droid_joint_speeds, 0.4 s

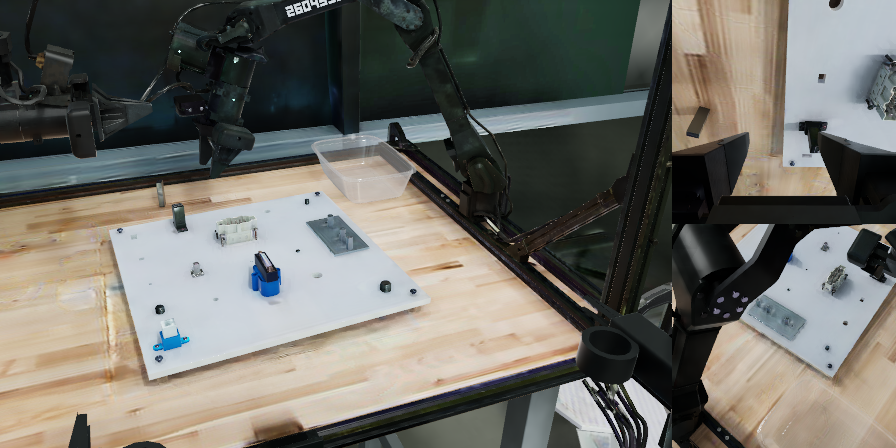R joints -22 117 100 -54 -9 -26, 443 -151 115, 35 3 -94, -10 99 -1, 59. Camera 577 846 522, -30 -83 -47, -94 34 0

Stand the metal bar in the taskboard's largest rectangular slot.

[-0.24, 0.29, 0.19, 0.58, 0.04, 0.51, 0.25]
